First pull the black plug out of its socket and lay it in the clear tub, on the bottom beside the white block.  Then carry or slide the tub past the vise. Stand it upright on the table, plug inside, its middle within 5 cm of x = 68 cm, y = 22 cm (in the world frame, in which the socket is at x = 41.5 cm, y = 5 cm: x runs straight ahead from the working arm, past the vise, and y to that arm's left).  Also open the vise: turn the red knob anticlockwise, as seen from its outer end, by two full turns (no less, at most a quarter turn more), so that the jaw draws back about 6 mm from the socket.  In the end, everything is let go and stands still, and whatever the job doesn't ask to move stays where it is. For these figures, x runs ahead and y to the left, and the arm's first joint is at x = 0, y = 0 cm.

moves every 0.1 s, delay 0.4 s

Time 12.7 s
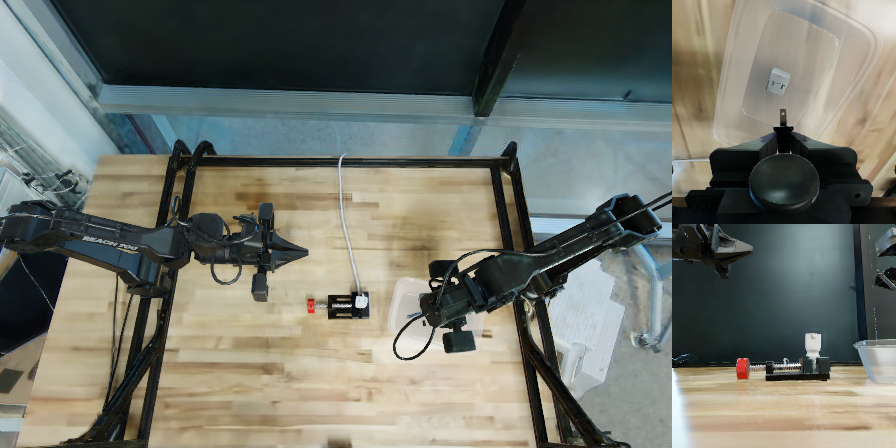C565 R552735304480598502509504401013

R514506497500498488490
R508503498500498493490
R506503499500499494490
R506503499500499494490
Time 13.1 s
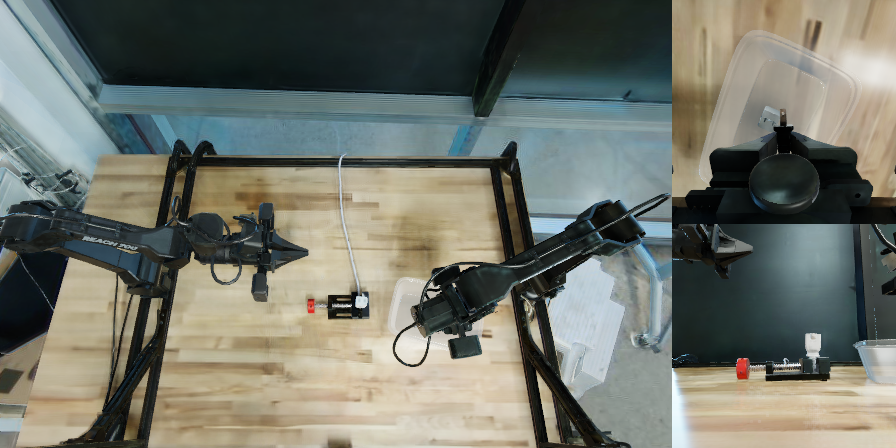C565 R560739302505600503513502401013

R505503498500499494490
R506502499501499494490
R506503499501499495490
R505503499500499495490
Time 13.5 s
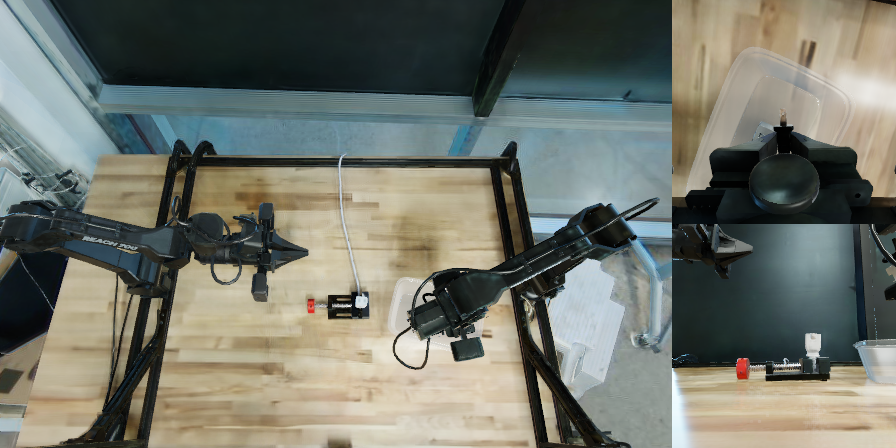C565 R564741301516599503515501401013

R505503499500499495490
R503501499500500497490
hold
hold
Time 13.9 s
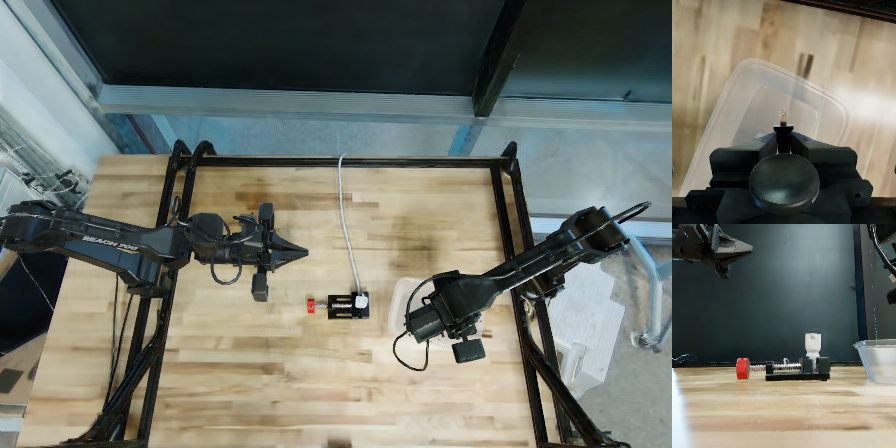C565 R566742301522597504516500401013

hold
R500513500
R500526500
R501531500
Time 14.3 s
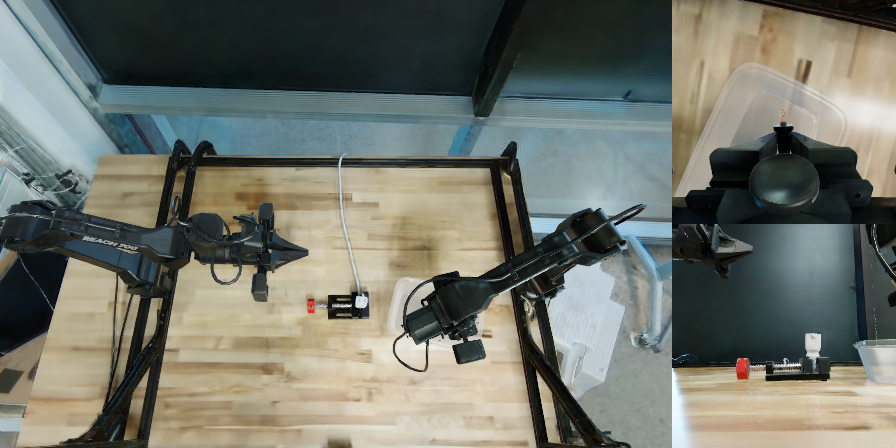C565 R567743301527596504517499401013

R501528500
R501519500
R500512499
R500509499
R500510500
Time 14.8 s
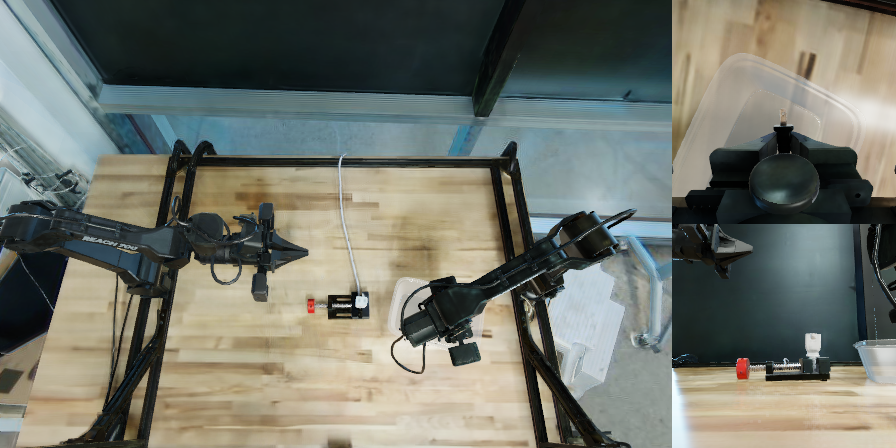C565 R567752301527596504517499401013

R500506500500500500514
R500502500500500500513
R499500500500500500511
hold
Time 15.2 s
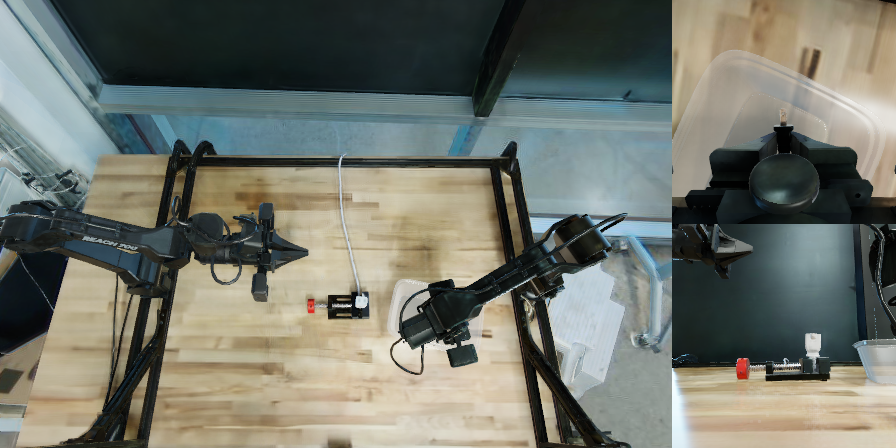C565 R567757301527596504517499401013

hold
hold
hold
R500490500
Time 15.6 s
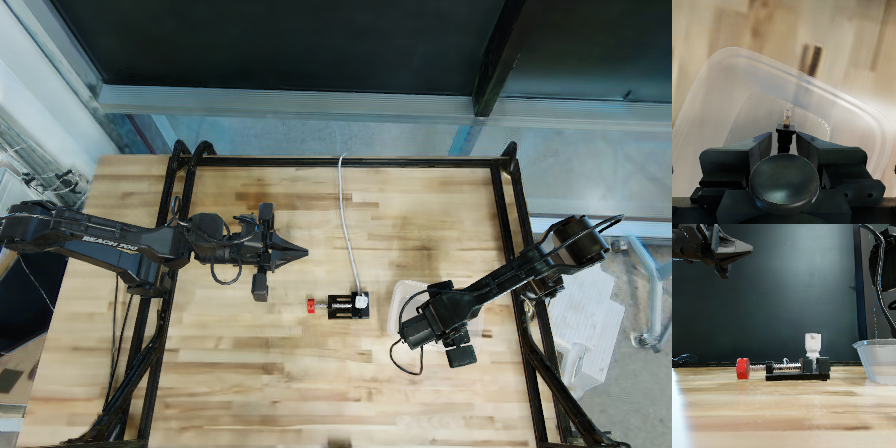C565 R567759301527596504517499401025

R500480500
R499469500503501508500
R499463500506502515500
R499476500504501511500
R500492501501500504500
hold
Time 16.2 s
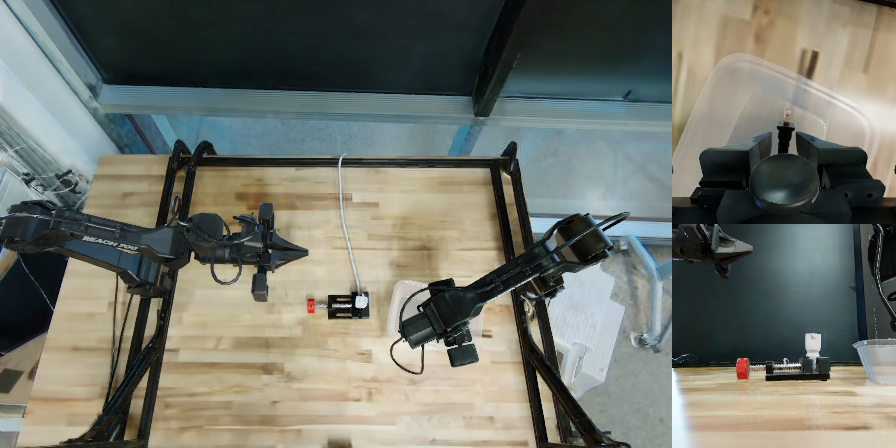C565 R567753301526597504516500401025

hold
R497495495503501507500
R494491490506502514500
R492489488508503518505
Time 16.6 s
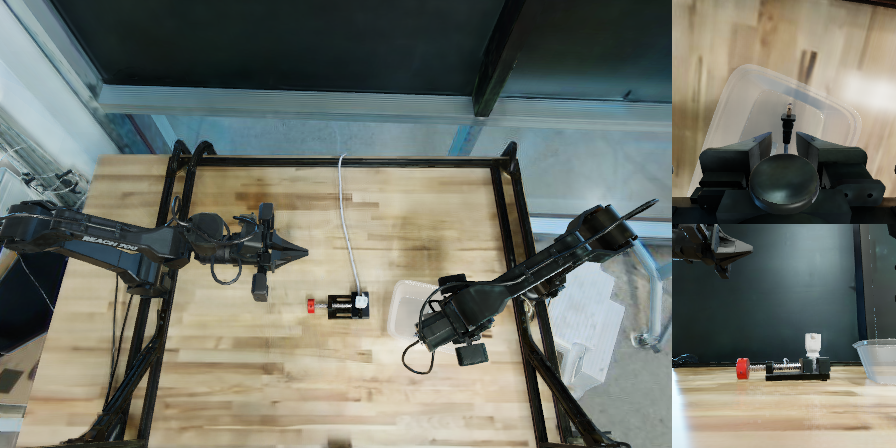C565 R567745301515598509515507401025

R492490488507504518505
R492492488507503518505
R492493488507503518500
R492495488508503518500
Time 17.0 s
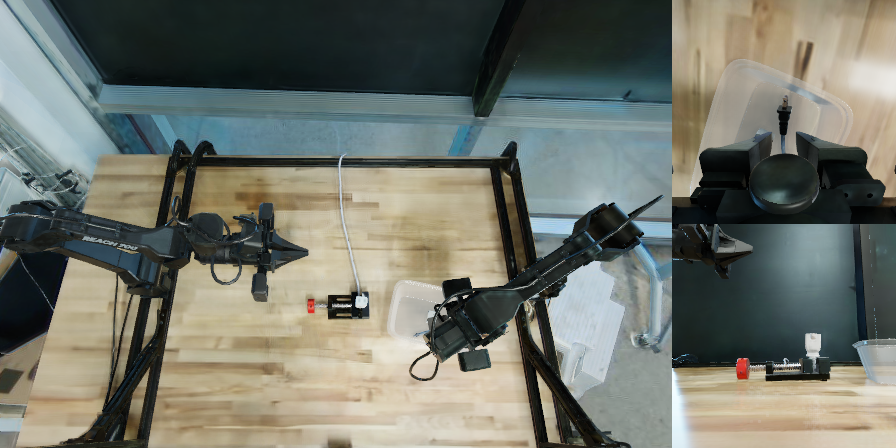C565 R566744299506599512513511401025

R492496487507503518500
R492499487507503518500
R491499487507503518500
R492500489507503516500
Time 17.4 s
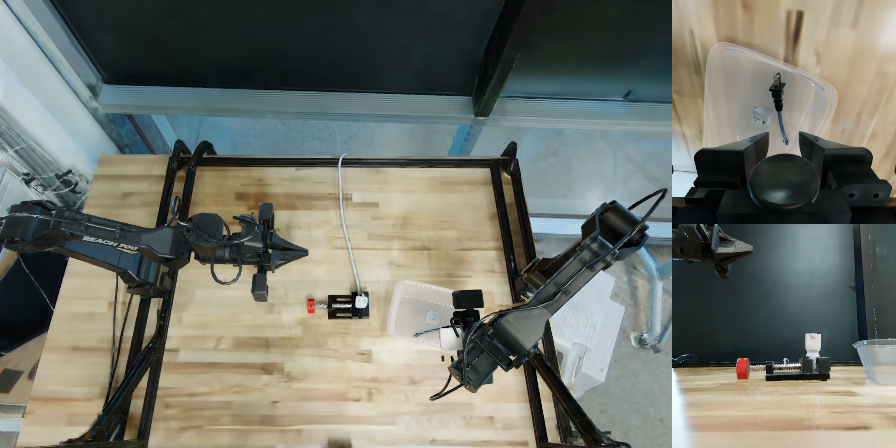C565 R563740293480595524503526403031

R493499490506502514500
R495499492504502511500
R497500495502501506500
R497500495502501505506
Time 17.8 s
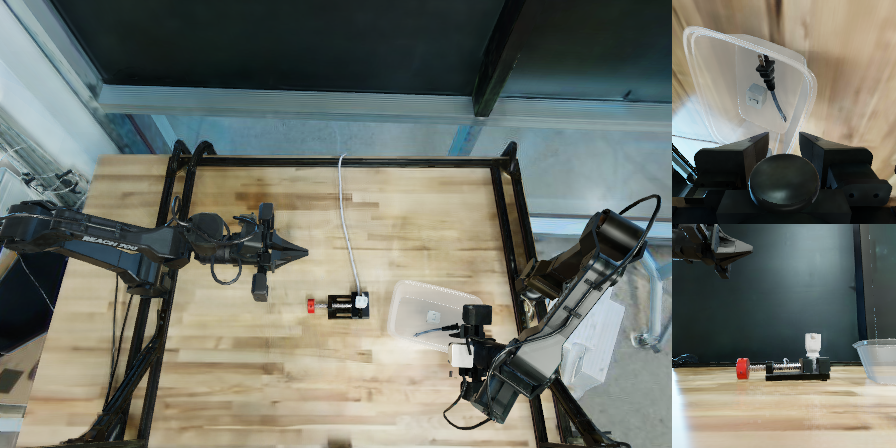C565 R559739288459584535492535407031

R497500495503501506506
R497499495503500507500
R497499495503501507500
R497500495503501507500
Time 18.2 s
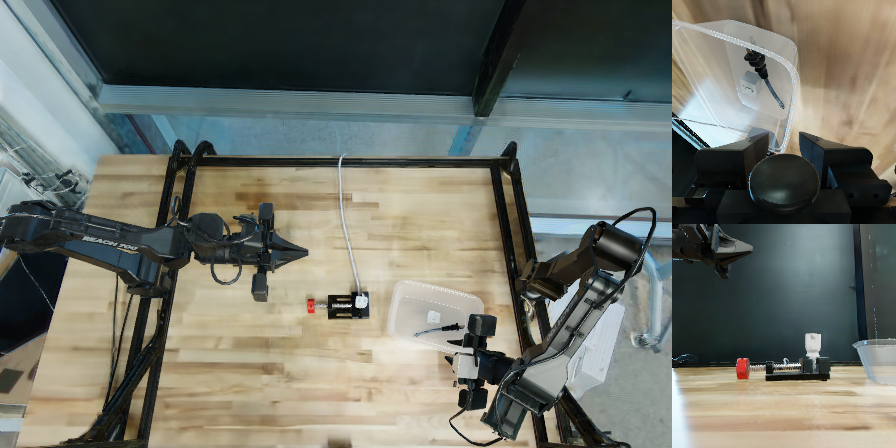C565 R558739286450576541485538409032

R498500496502501505500
R499500498
hold
hold
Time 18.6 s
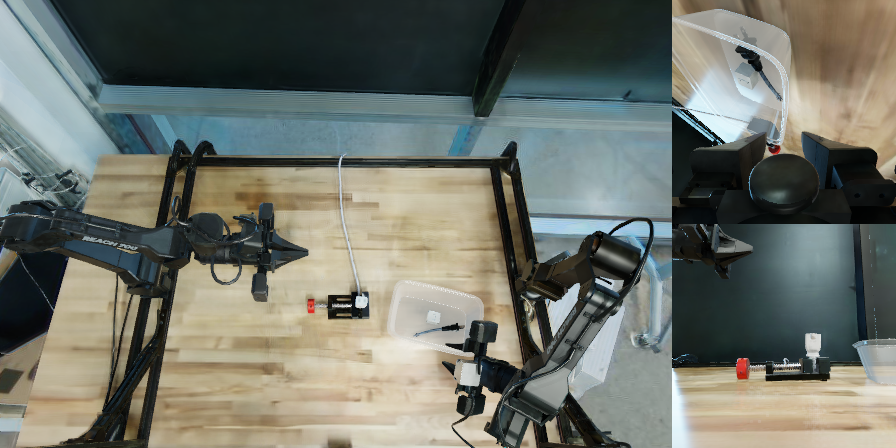C565 R556739284443570544480541411036

hold
hold
R499511504
R499522507499501500500
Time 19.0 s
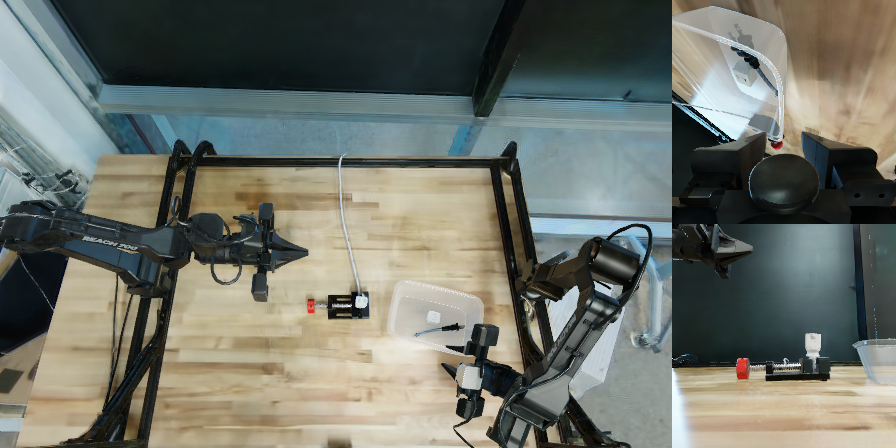C565 R556739283441567545478541411036

R500525509
R500520507
R501515506
R501513505
R501507503500501500464
R501503501501501500464
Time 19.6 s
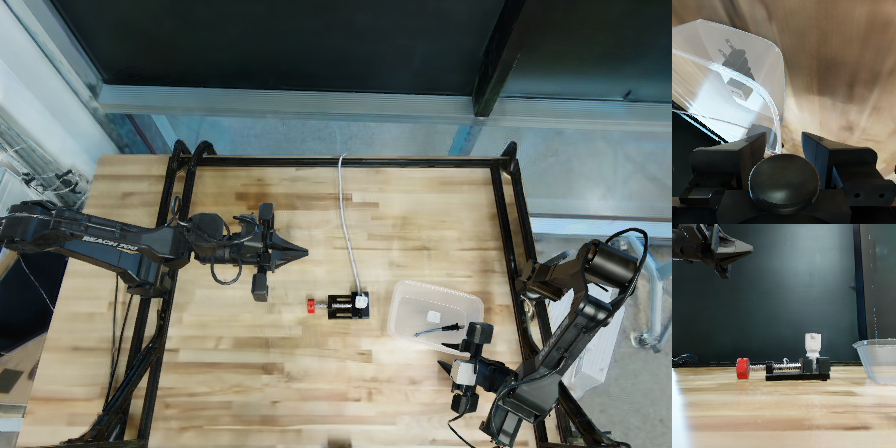C565 R556746285442567546477540411036

R500500500500500500477
hold
hold
hold
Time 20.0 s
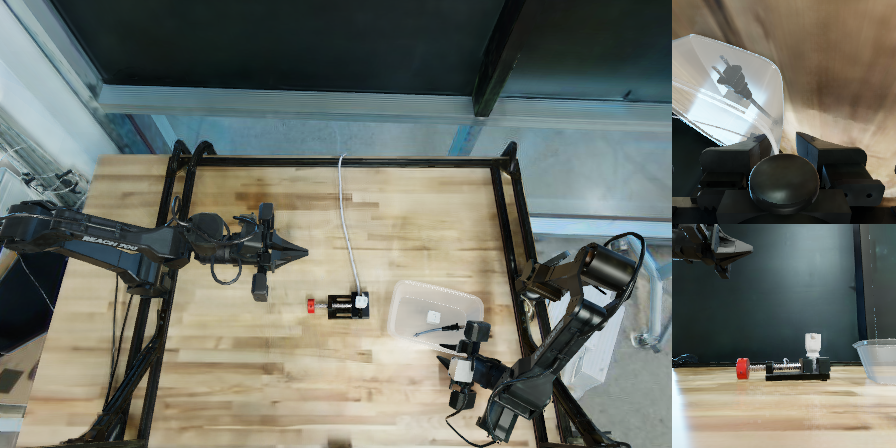C565 R556751287442567546477541412014

R500495500
R500490500
R501480496
R503473496
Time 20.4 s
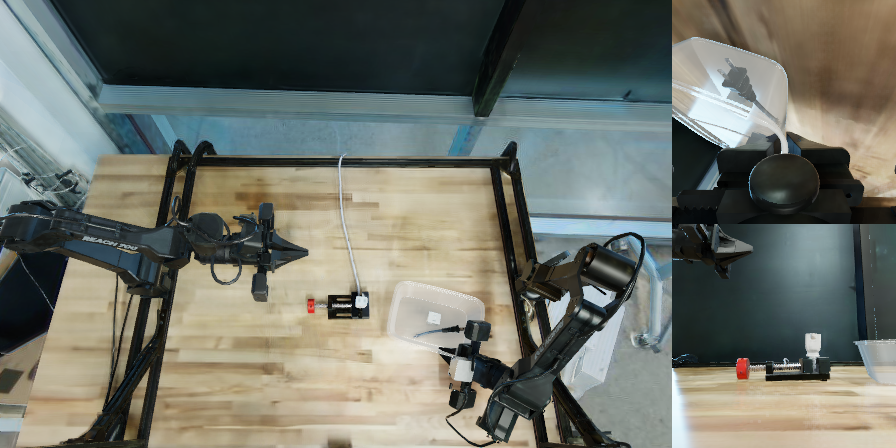C565 R556750287442567546477541412005

R505467494
R505466494
R503479495
R501493498
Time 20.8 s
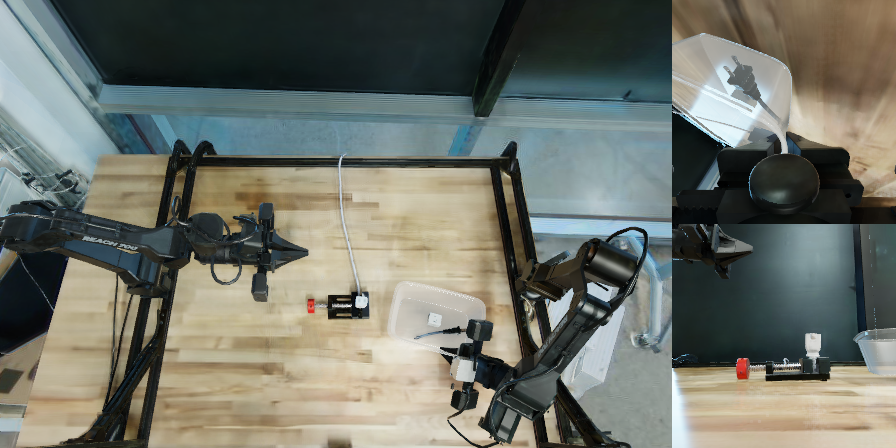C565 R556745286442568546477541412004

hold
hold
hold
hold
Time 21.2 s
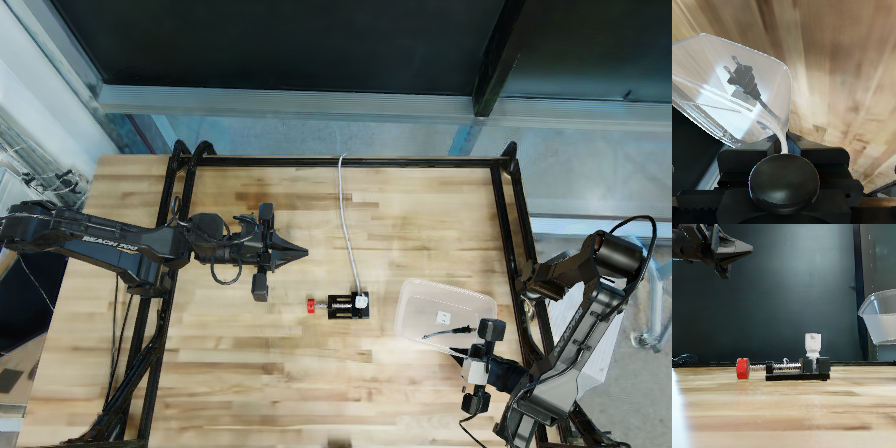C565 R558735285443567546478542412004

R490498489500497500497
R481495476500494500497
R476494471500492500497
R485497482500495500497
R483497486501494500497
